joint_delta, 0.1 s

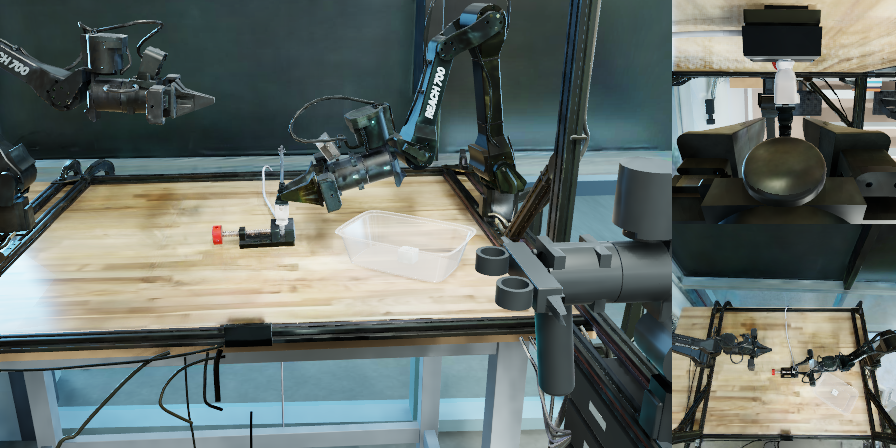R joints 11 99 23 60 10 3, 405 51 95, 96 2 -27, -2 100 0, 36. Camera 379 1217 461, -5 -94 -34, -100 5 -1

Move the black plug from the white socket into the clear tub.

R496522518504496499488
